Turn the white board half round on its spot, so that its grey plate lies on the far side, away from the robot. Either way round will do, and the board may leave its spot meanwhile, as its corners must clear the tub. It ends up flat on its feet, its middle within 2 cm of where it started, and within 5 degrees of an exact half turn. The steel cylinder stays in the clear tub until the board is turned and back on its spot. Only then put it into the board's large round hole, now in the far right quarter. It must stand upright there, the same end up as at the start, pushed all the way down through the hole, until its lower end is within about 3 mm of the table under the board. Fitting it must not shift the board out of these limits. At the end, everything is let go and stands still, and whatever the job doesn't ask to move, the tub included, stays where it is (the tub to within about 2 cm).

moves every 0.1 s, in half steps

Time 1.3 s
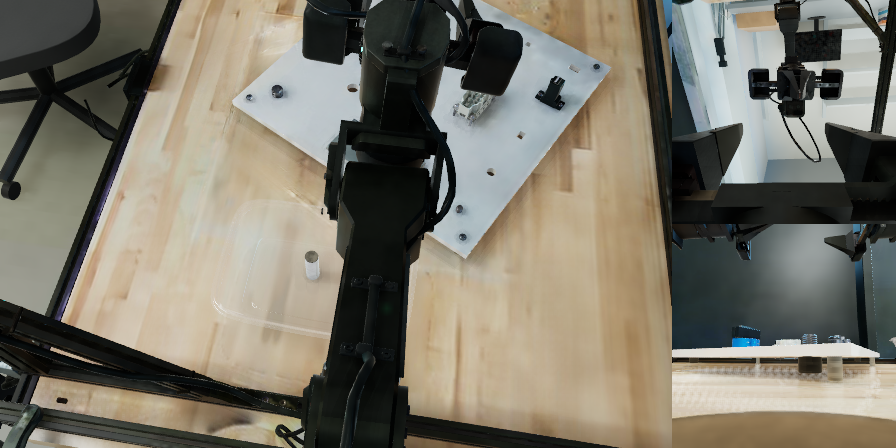C562 R522603373517505598402492518080

R511524509494506500494
R525544517487512500494
R533560523484514501486
R535562522482516502489
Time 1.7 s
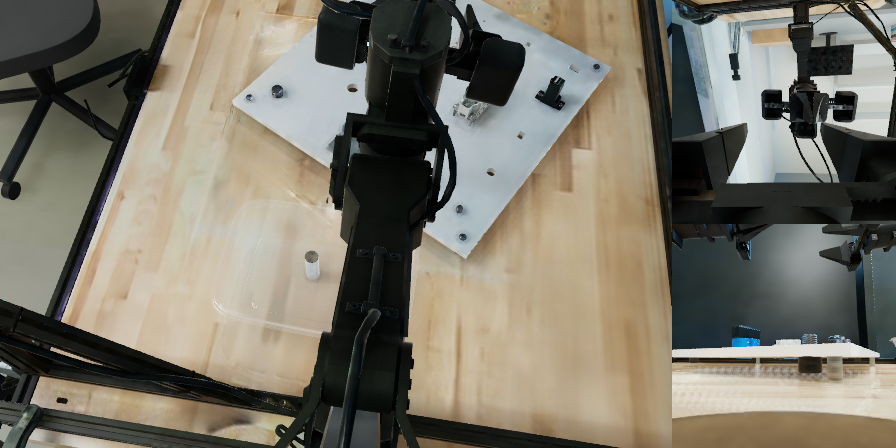C562 R527612376524514596404493525068

R537564521482516502493
R533562523484516501491
R533564523484516503492
R535564522482516504495
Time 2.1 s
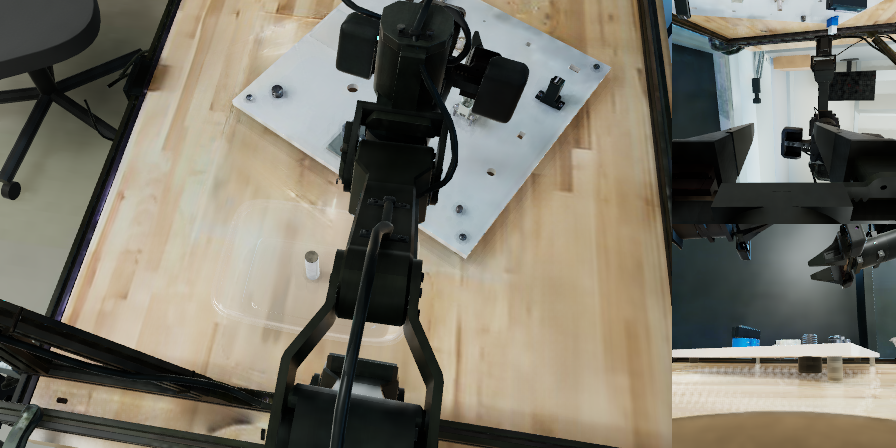C562 R534625380534526590407495537058

R535562522483516506495
R534562524485514505495
R533564523485514505500
R535562522485516507500
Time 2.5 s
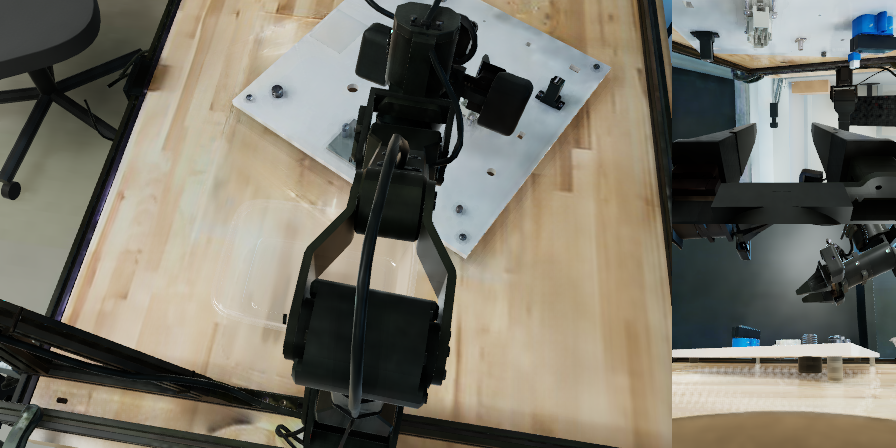C562 R540638384542537583411497546053

R536560524486518509500
R531556523486516509500
R520536514491510505500
R516530509492506503500
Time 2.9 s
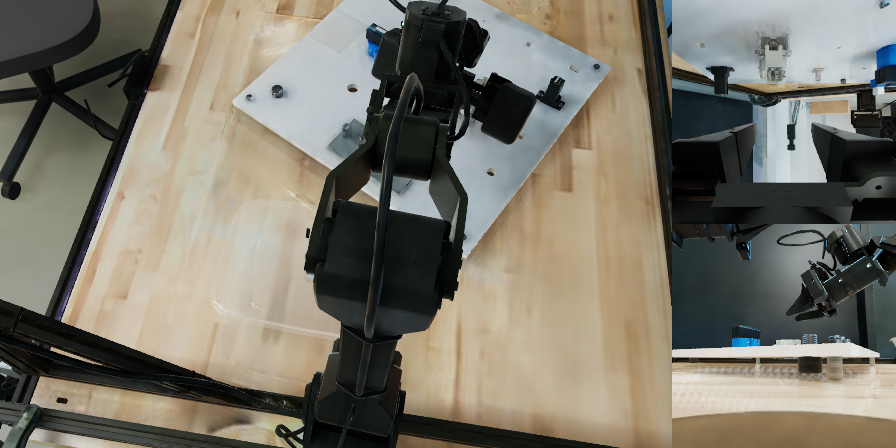C562 R546648387547546575416497555053

R516528509493508504500
R517528511493508504500
R513522508495506504500
R509518508497504503500
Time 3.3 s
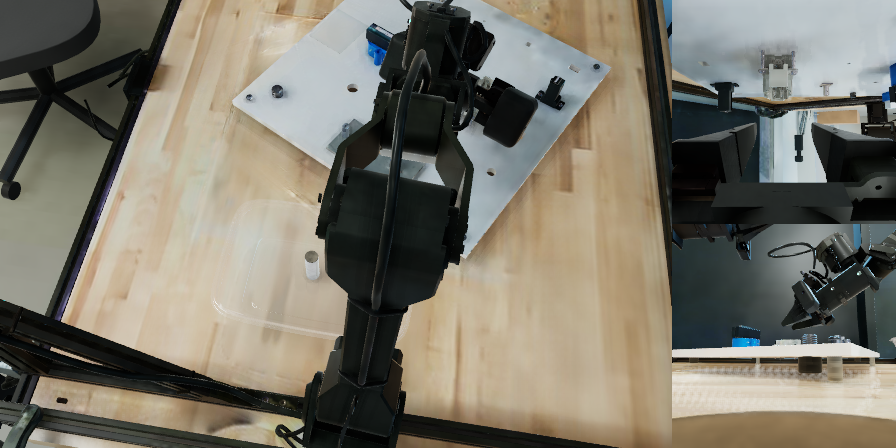C562 R548653389549551571419497558053

R508514506497504503500
R508510506
R505510502498502501500
R507510502498504501500
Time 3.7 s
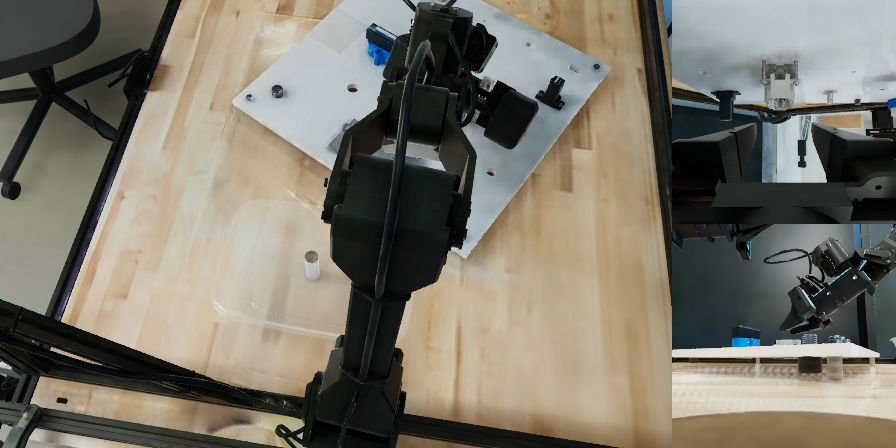C562 R550656390550553569420497560053

R506508504
R506510504496502501500
R503504503
hold
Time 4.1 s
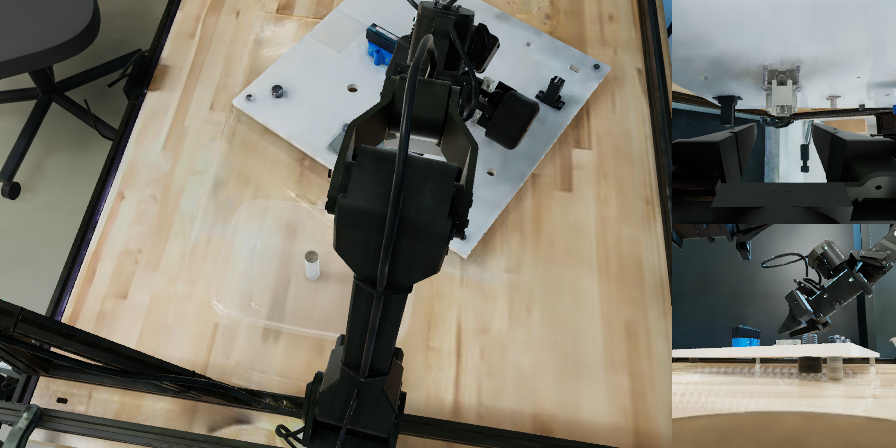C562 R551658390551554567421498561053

hold
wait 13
R503518503
R510532509
R508544512
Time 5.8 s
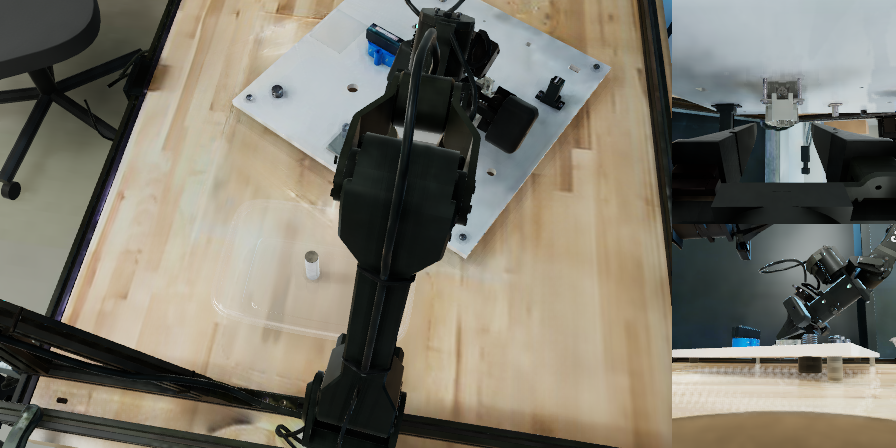C562 R551661391551554567421498561053

R510542511
R505526509
R504516507
R503506503500502500460
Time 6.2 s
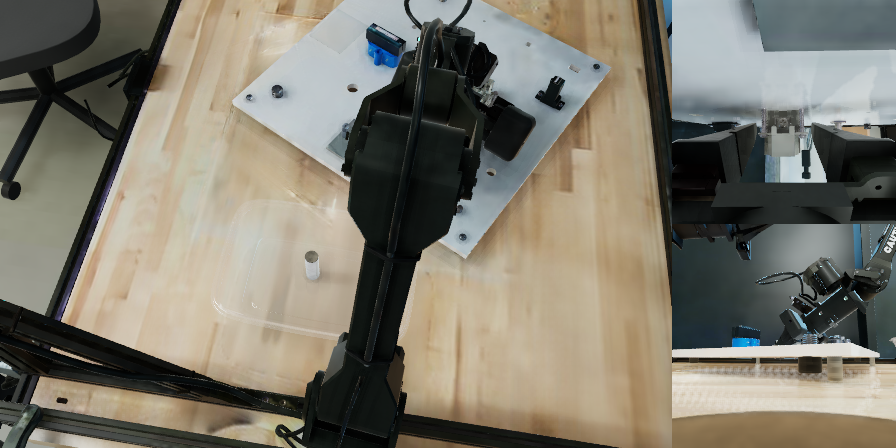C562 R553667392551554567421498562047

R500504500500500500460
R499498503502500499460
R500500500500500500470
R500500500500500500470
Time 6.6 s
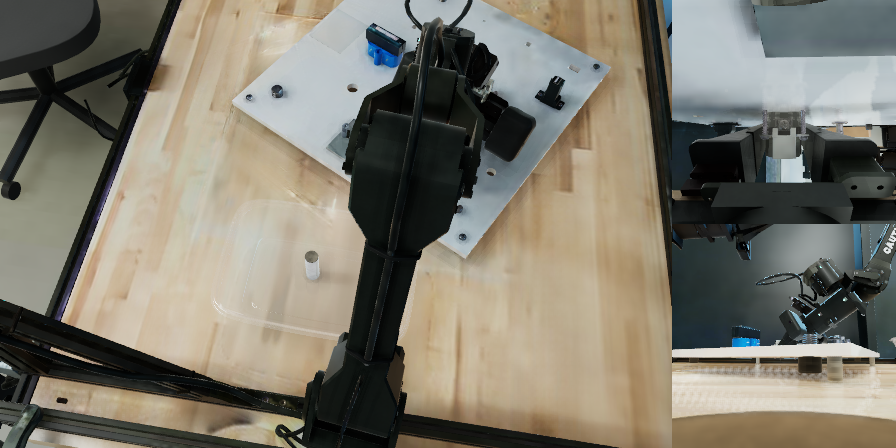C562 R553667392551554567421498562031

R500500500500500500470
R501488504504500499490
R501476510508500497490
R503472509509500497490
R503470509509500497490
R503472516508492497490
R506470523508486497490
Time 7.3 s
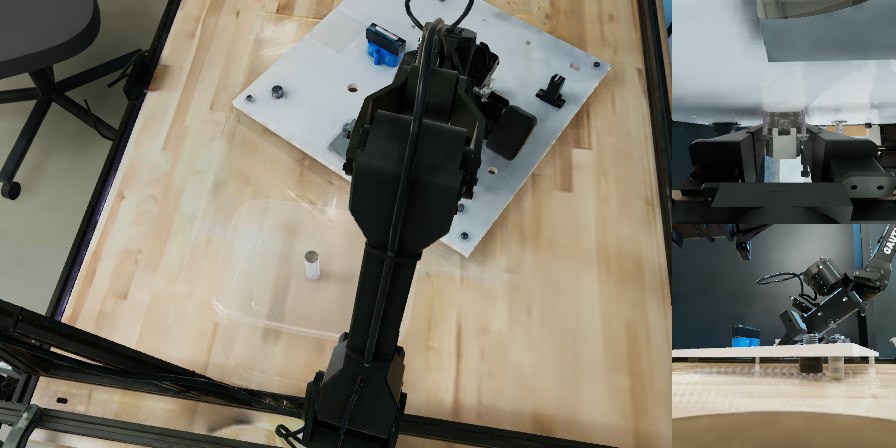C562 R553667393549554568420498560031

R508474531507474496490
R509476533504468494490
R507474540504464494490
R507474540504464494490
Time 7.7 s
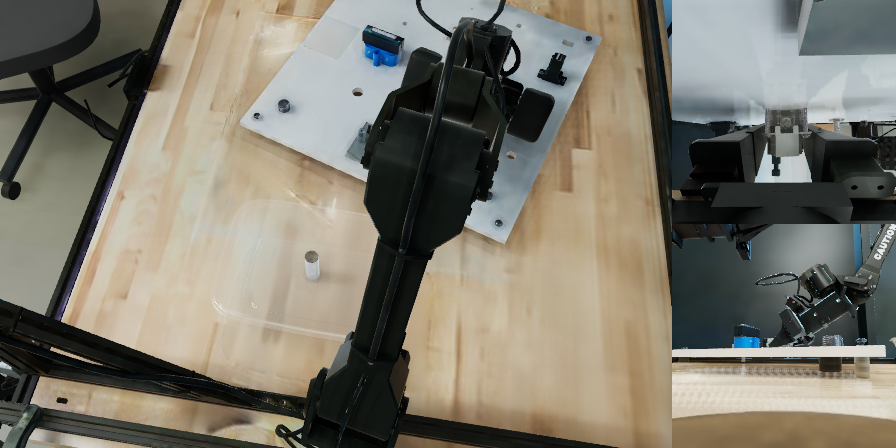C562 R555666399534553577409498542031

R509476544504464494490
R507476546504462494490
R503476547506462492490
R505474545506464494490
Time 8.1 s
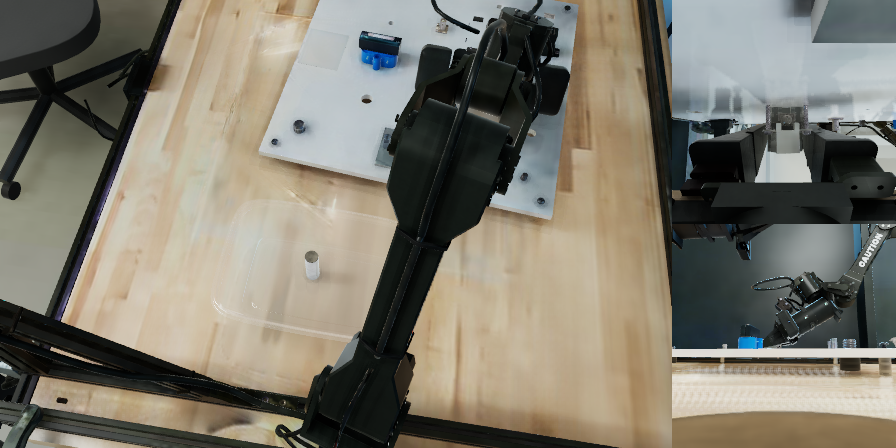C562 R556666406514553584402498518031

R500474542504464494490
R500474542504462494490
R498476539504462494490
R495476540504462494490
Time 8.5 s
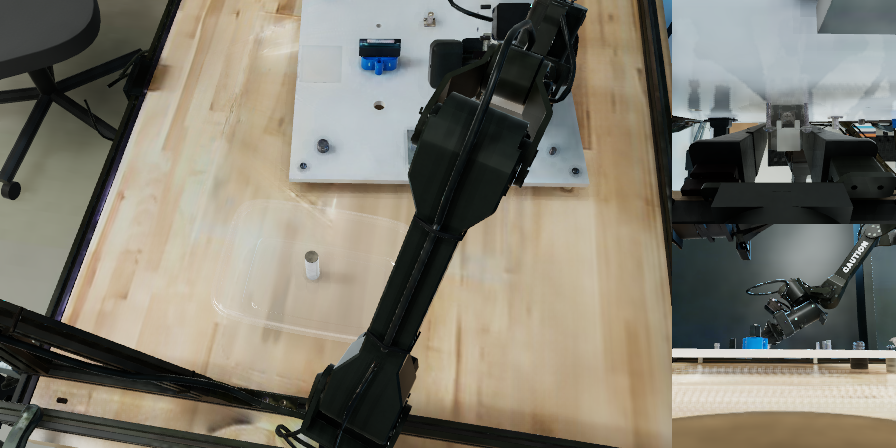C562 R555665413493553584400498494031

R493476536504462494490
R493476534504462494490
R488478532504462494490
R484478529504462494490
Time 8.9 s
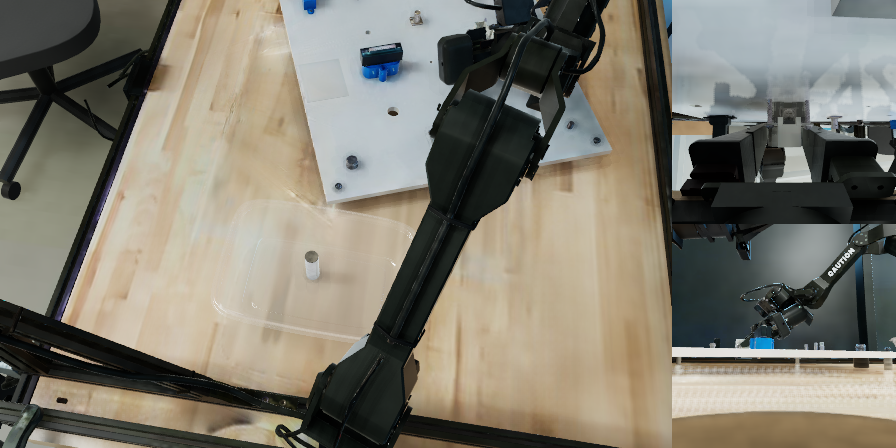C562 R554665418476554581404498472031

R484476527504462494490
R485476524503462497490
R482478521503464497490
R481478519505464496490
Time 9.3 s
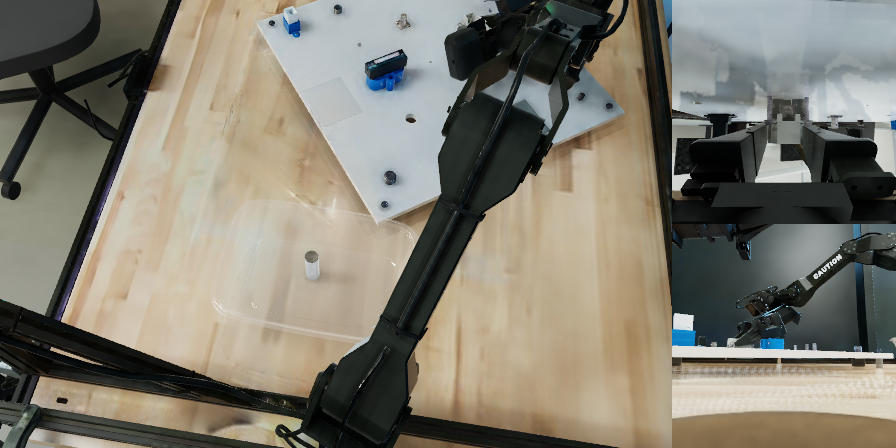C562 R550665423455554571415499447031

R484480514504470499490
R485478511504476499490
R494488506504488499490
R499496503502496499490
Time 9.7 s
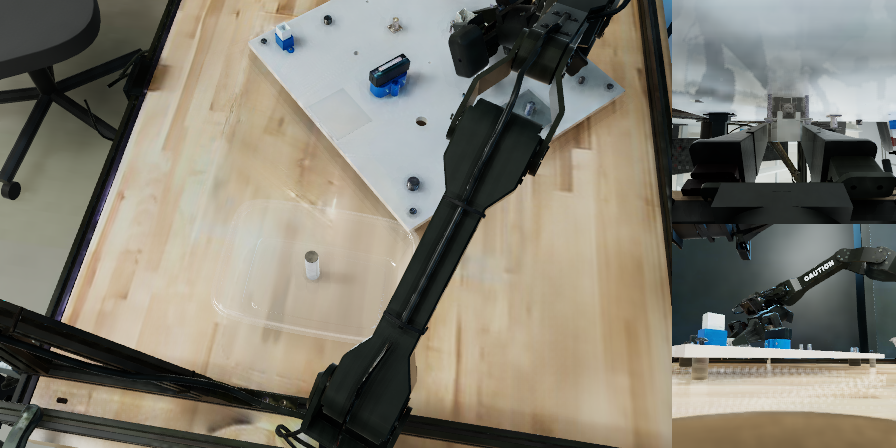C562 R548665424446554564423499436030

R498500501
R500500500500500500490
R498502501
R500504500
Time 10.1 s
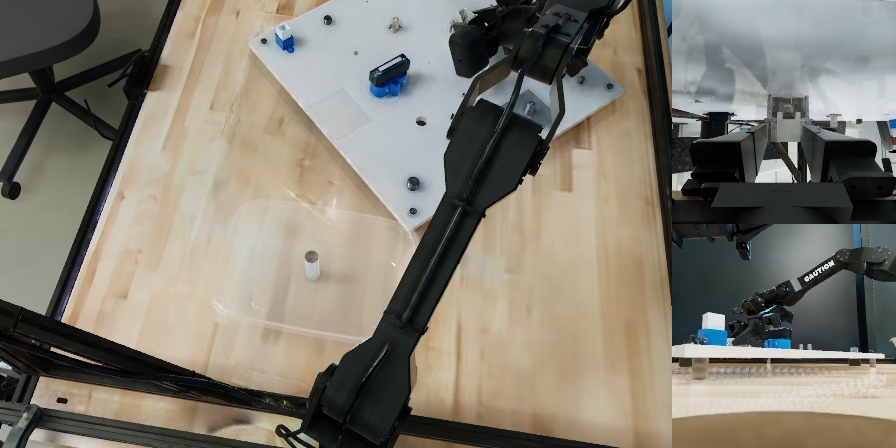C562 R548665424446554565423499436030

R499508498498500501490
R499508498
R500506500
R498504501
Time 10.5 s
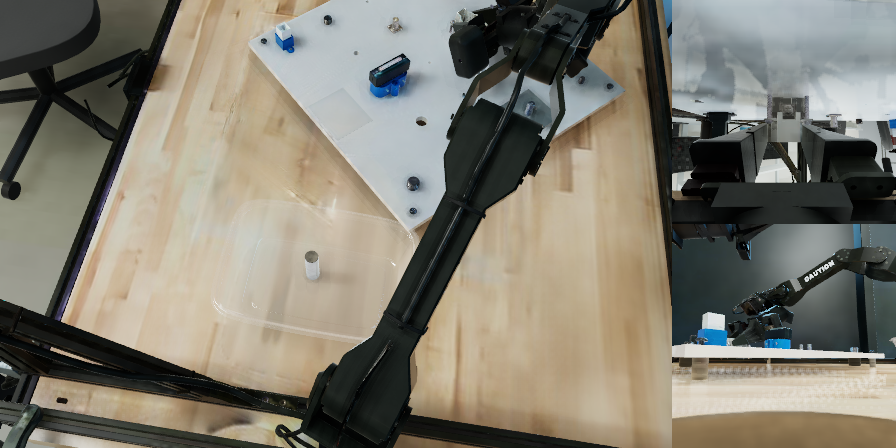C562 R548665424446554565423499436030

R498506501
R496504499
R497504499
R498504501
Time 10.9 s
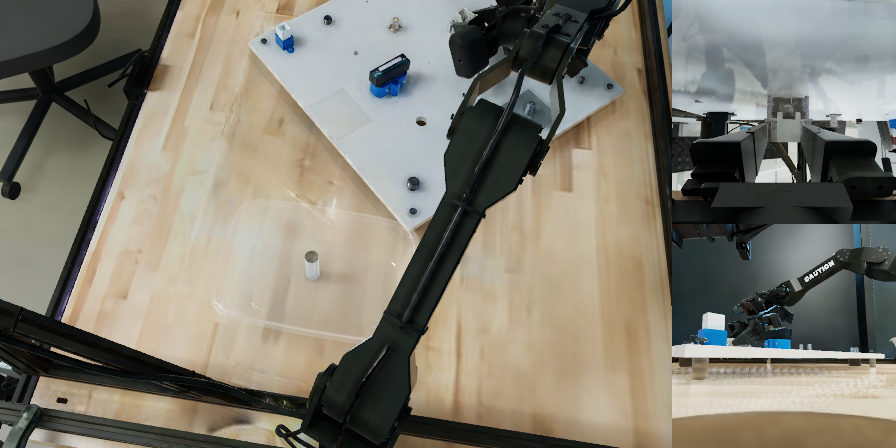C562 R548665424446554565423499436030

hold
R500504500
R497504499
R498504501
R497506499
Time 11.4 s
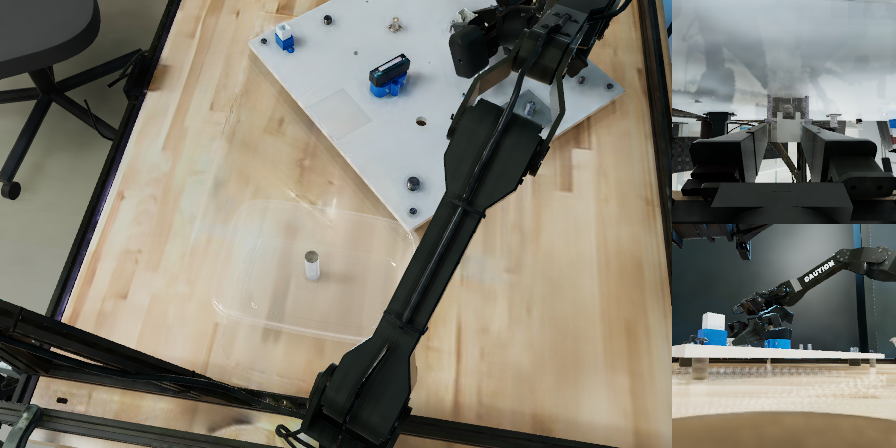C562 R548665424446554565423499436030

R498504501
R497508499
R497504499
R496504499
R497506499
hold
R502504499
hold
R498504501500498500523
R498502501500498500523
R498504501500500500520
hold
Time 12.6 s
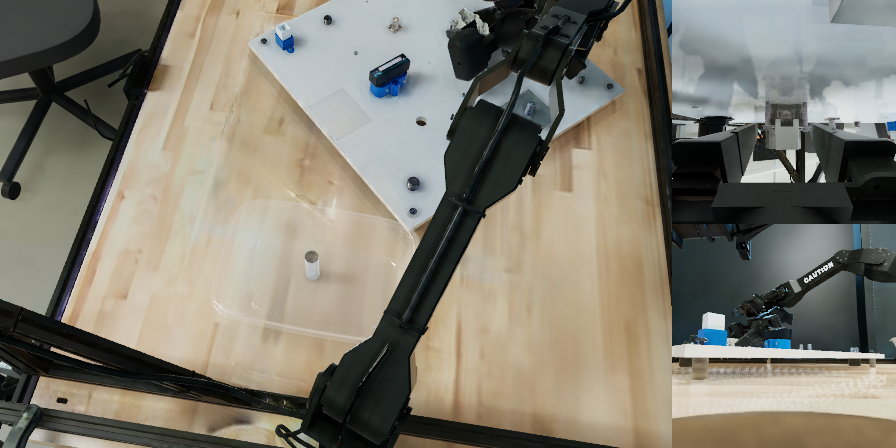C562 R548666424445554564424499435051

hold
hold
hold
R506474492
R509452484
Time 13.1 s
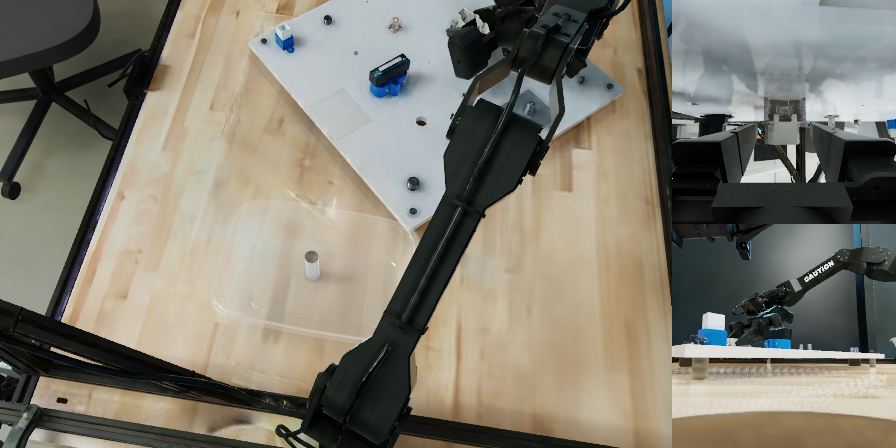C562 R548664423445554564423498436051

R507442478501512502500
R500446477505522502500
R489466480506532504496
R484490484506536504500
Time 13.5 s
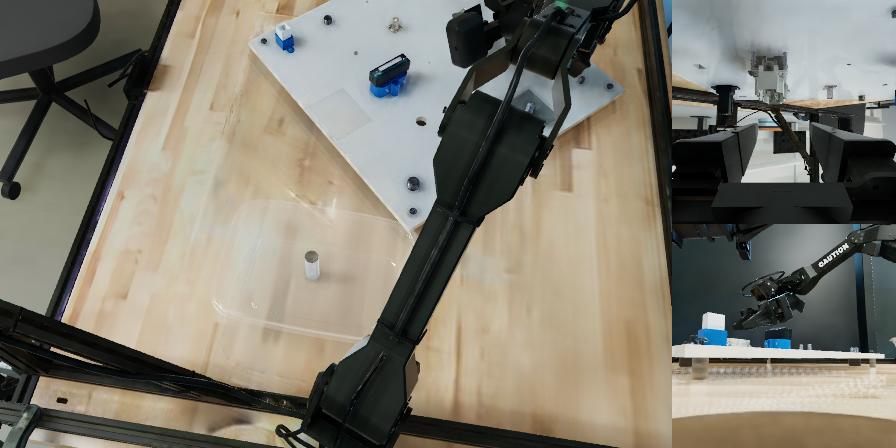C562 R548655419456552573414499449050

R478494486505538502494
R480496486505538502500
R480496486506536504495
R478496486508536504500
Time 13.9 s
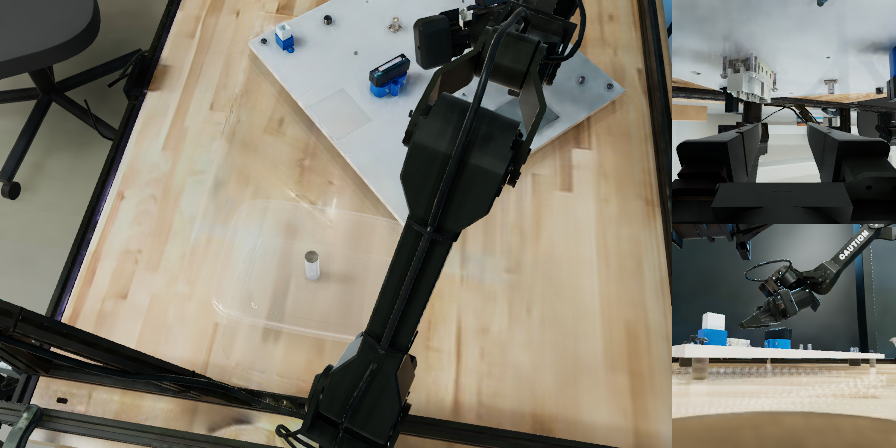C562 R544654417473549583405499469044

R478496486508536504500
R480496484507538502500
R482498483505538502500
R480496484507536502500
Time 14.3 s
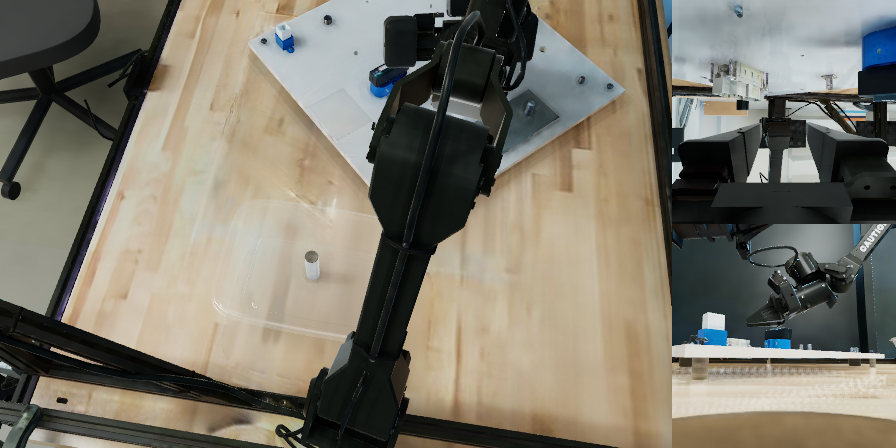C562 R539654413498545589400500498043

R482498485507538502494
R480498484507538502494
R482498483507538502495
R483502482505538502500
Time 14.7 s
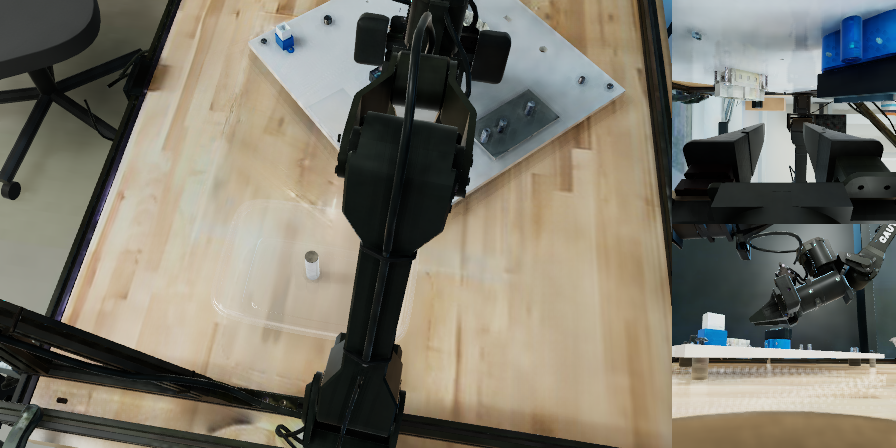C562 R535654410521542588403499523037

R482500483506538500500
R482500483506538500500
R481504481506538500500
R479504482504538501500
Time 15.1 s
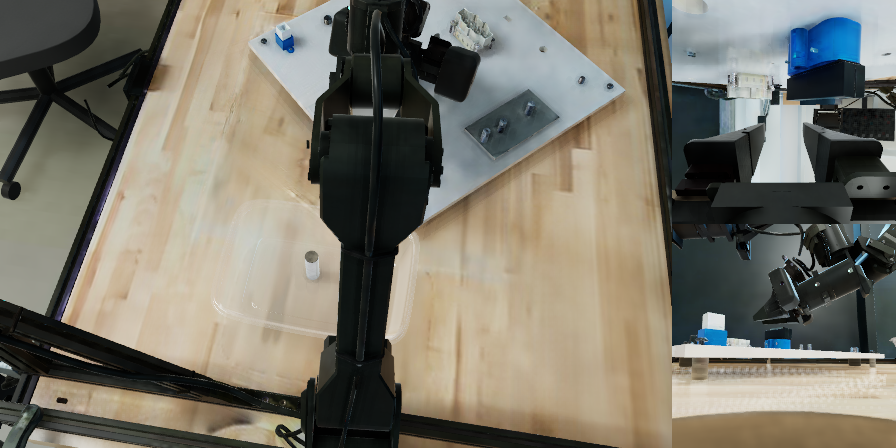C562 R532654407541539583410499544036

R479508482504536501500
R480504484506538498500
R489500491504522499500
R492500490502520499500
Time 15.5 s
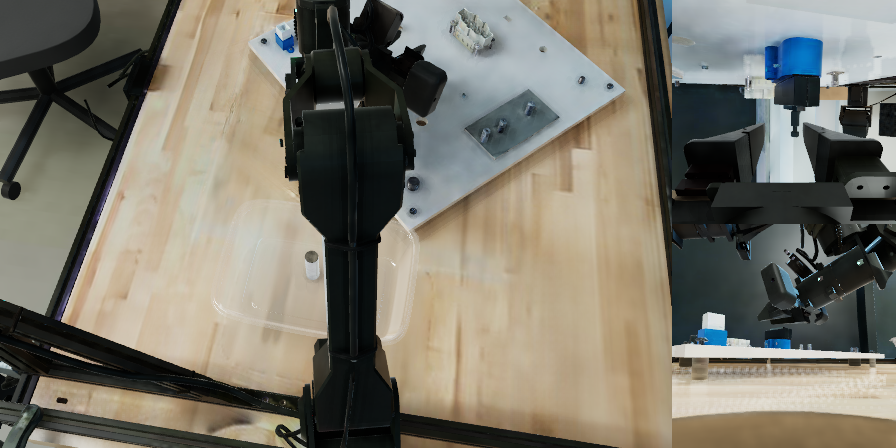C562 R528654404560535572424499565036

R490502491503522501500
R486502490504524499500
R492502494504512501500
R494502496503510501500
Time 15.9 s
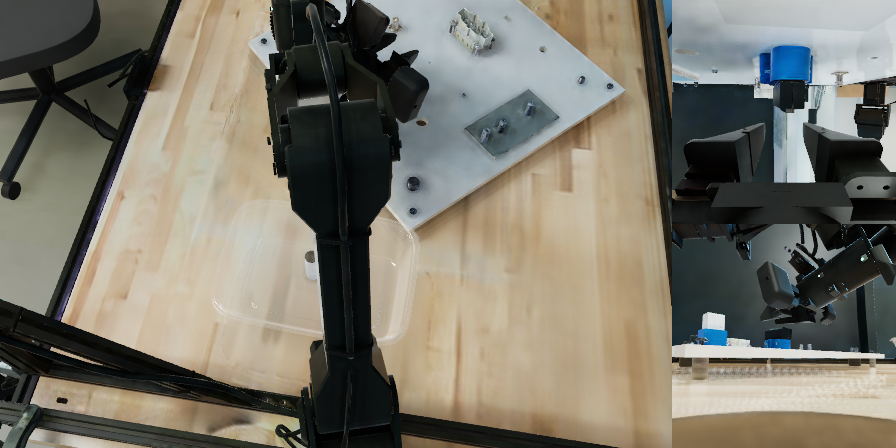C562 R526655402569534565432499573036

R496504493500514500500
R492500494502516499500
R492500494504516499500
R494502494502514499500
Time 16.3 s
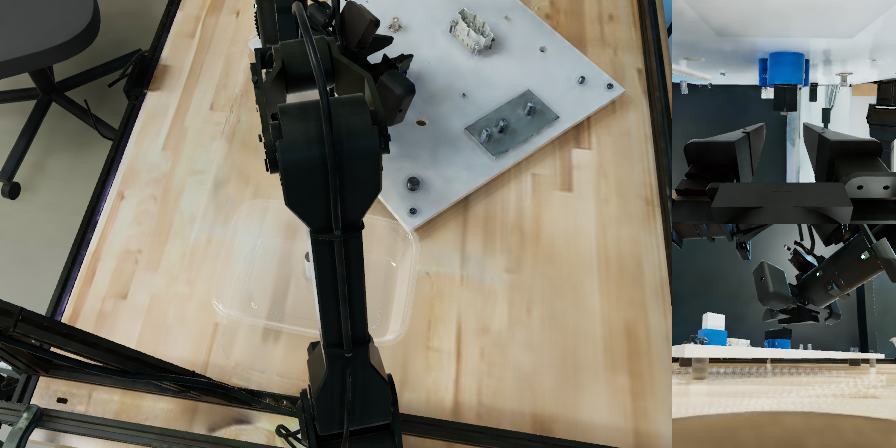C562 R524655400575532557440499580036

R495502498503508501500
hold
hold
hold
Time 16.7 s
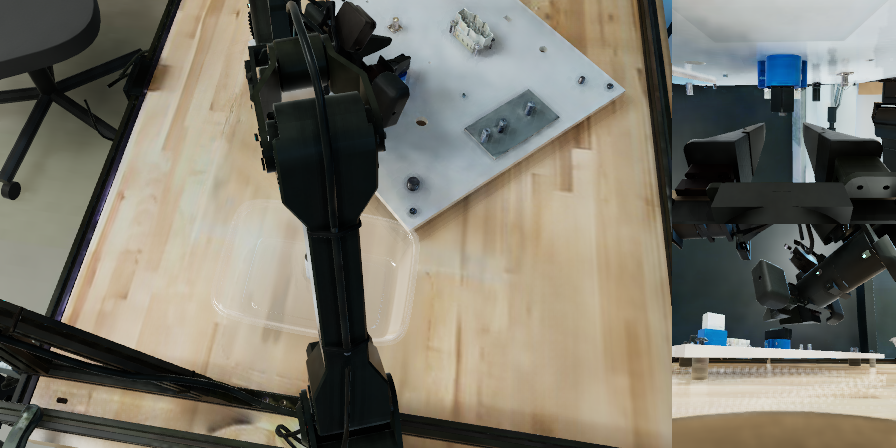C562 R524655400576532556442497581036

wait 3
R505512502
R511526507
R511536507
R509536508
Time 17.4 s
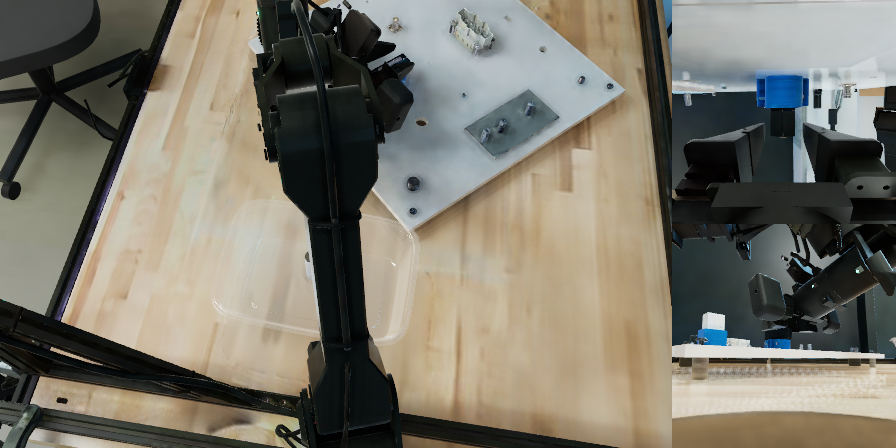C562 R526659401576532556442497581036

R508524506
R503516503
R503508501497500499464
R502504499497500499464
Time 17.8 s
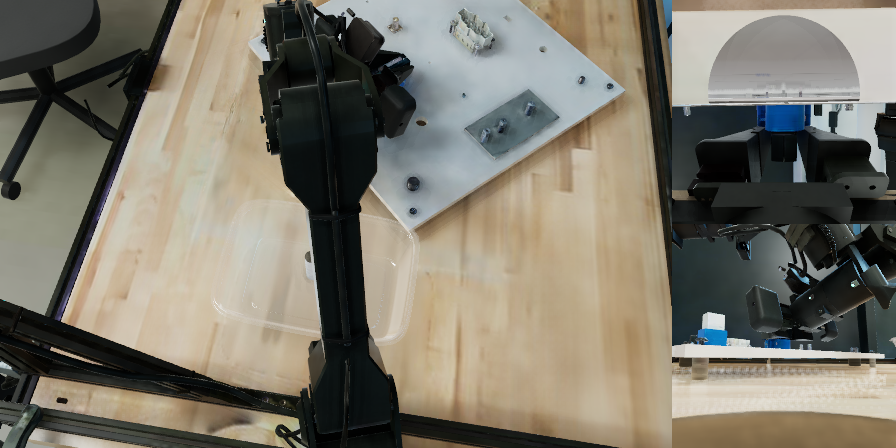C562 R527663402577532556442497581024

R498498501500498500477
R501502497500500500484
R502500499500500500483
R500500500500500500483
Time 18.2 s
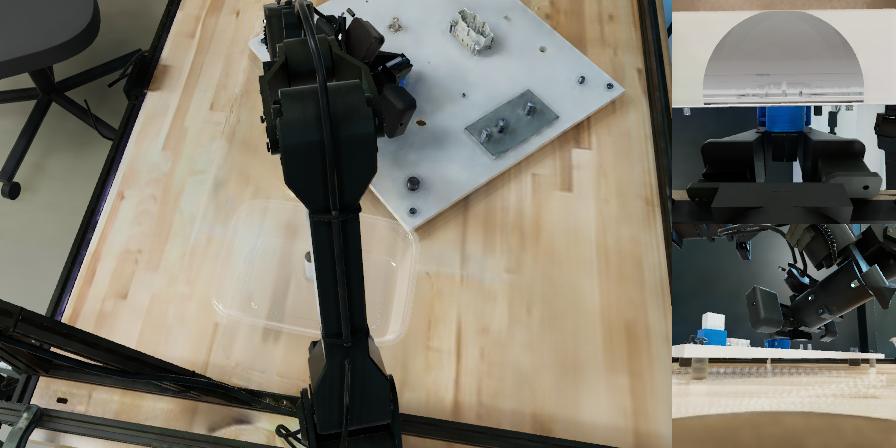C562 R527663402576532556442498581018

R499490503502500499490
R499480504506502500490
R499476504507502502490
R502470506509502501490
R503476503508492499490
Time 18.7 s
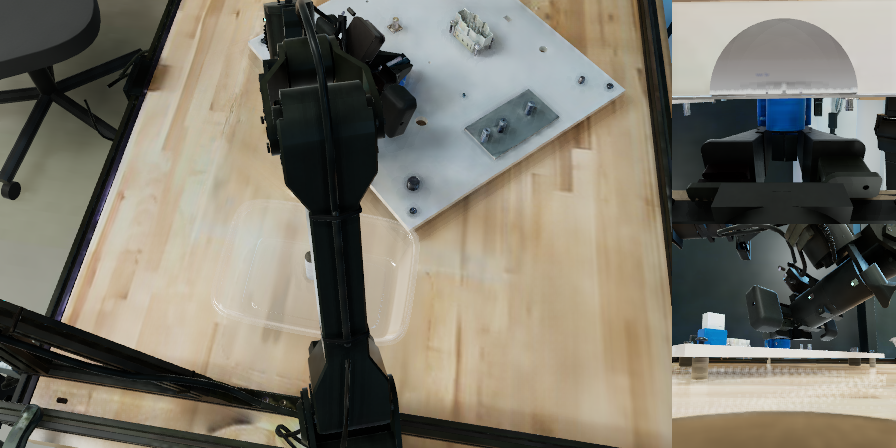C562 R527663402576533556442498581018

R502480499506484498490
R505476496508474497490
R506476498508466497490
R509478497507462496490
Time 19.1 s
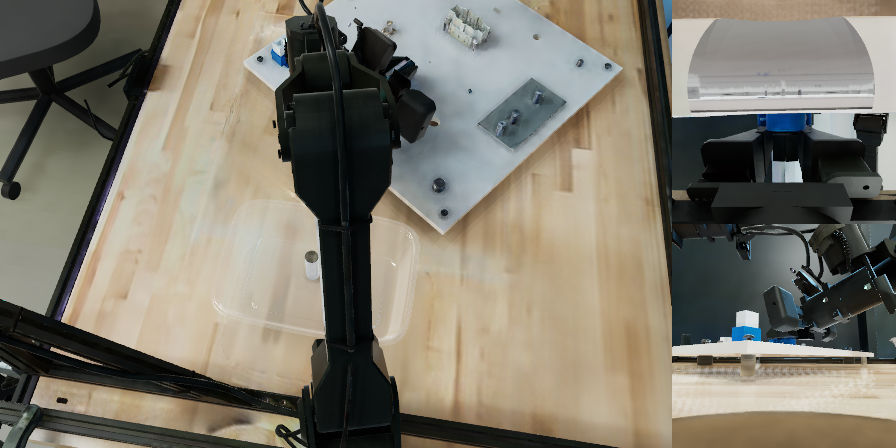C562 R528662400564532570427497568018

R507476496507462496490
R509478495505462496490
R511474496507462496490
R514474497507462496490
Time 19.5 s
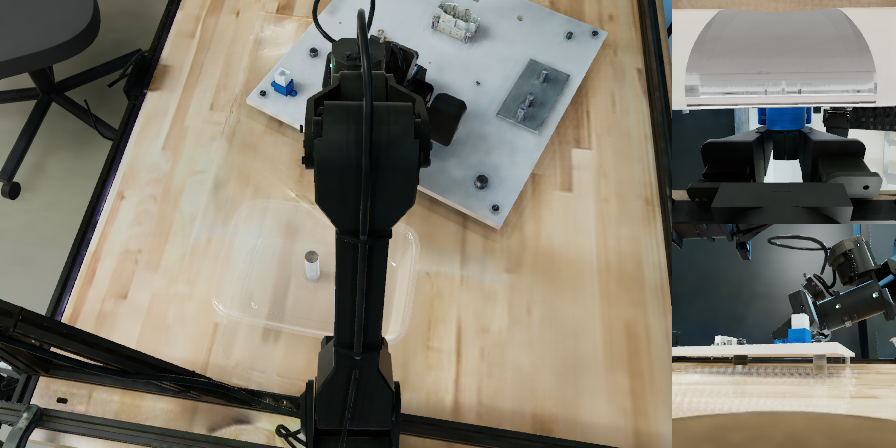C562 R531662398544532584412498548018

R511474501506458494490
R515476499506460494490
R511474501506460494490
R511476501506460494490
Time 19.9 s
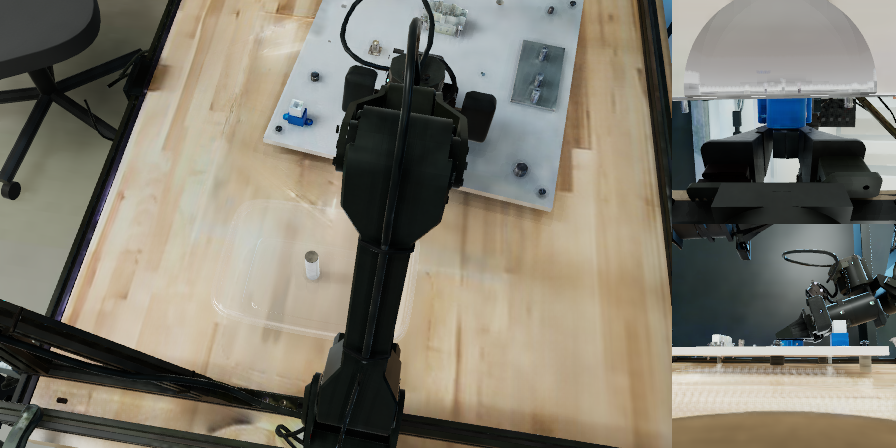C562 R533661397524532592403497526018

R511476502506460492490
R516476503506460492490
R514480504504460492490
R515478506506460492490
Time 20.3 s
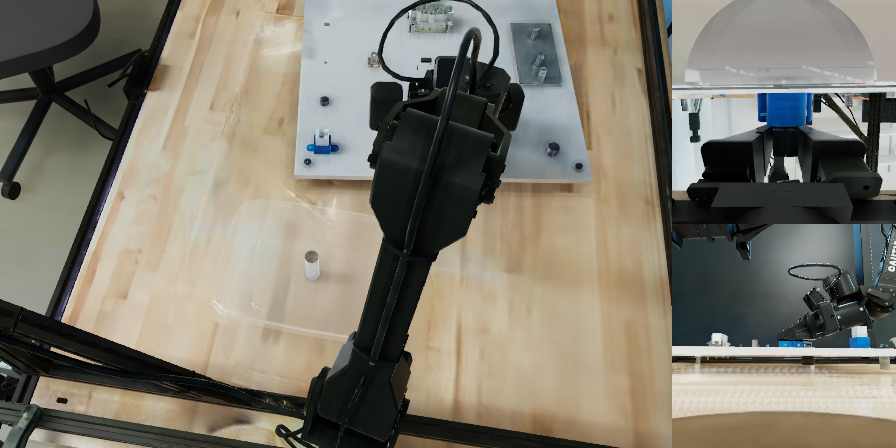C562 R537661397496532595400498496018

R512482504504460494490
R515482506504460494490
R513482506502460493490
R513484506502458493490
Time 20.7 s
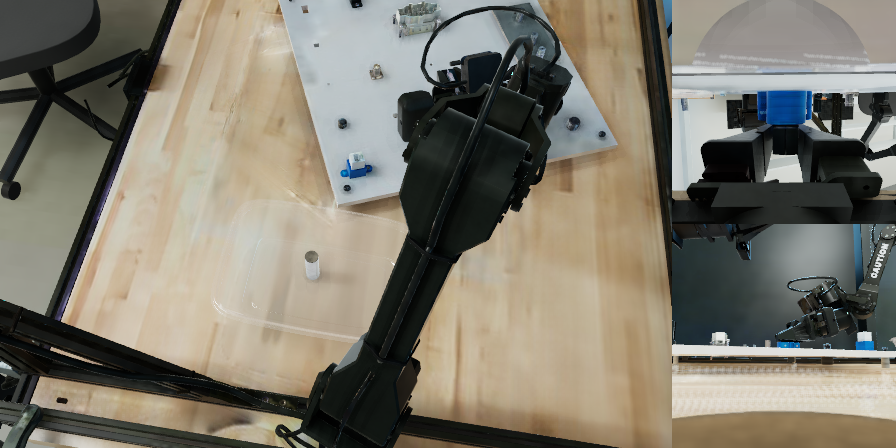C562 R540661397472532590404498471018

R513482508504458494490
R510484505505458496490
R510486503502458495490
R508482497502458495490
